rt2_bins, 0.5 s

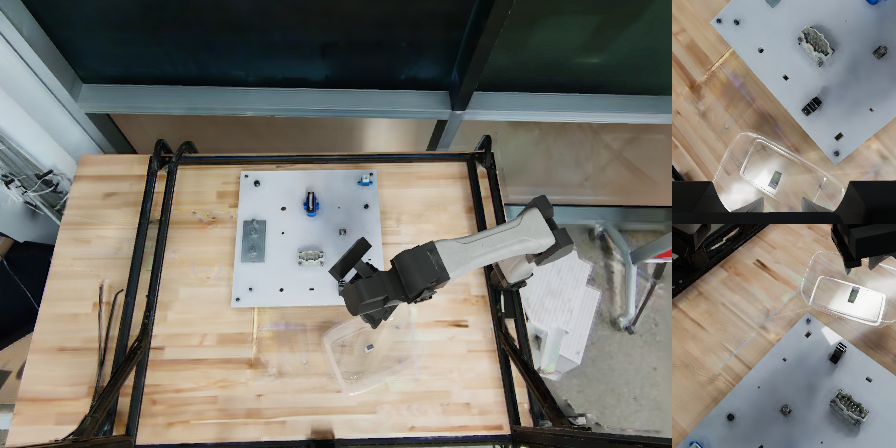R 358 115 177, 35 -12 -93, -65 -75 -15, 37. Camera 454 296 1065, -3 -40 -92, -100 2 2

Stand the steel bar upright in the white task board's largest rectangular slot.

0 130 151 111 142 155 88 126
